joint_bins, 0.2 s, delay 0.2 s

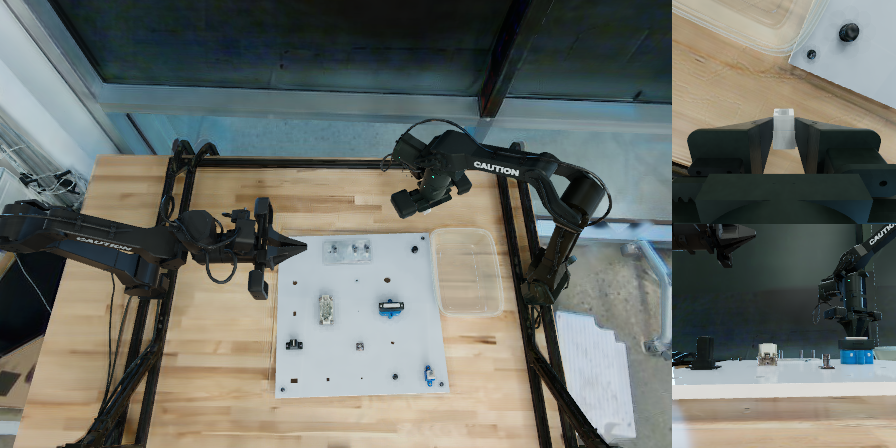R joints -37 104 75 -62 0 28, 259 -195 87, -1 1 -100, 90 43 0, 18. Camera 474 303 1049, 1 -42 -91, -100 -2 0

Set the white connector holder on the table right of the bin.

124 146 146 129 128 148 0
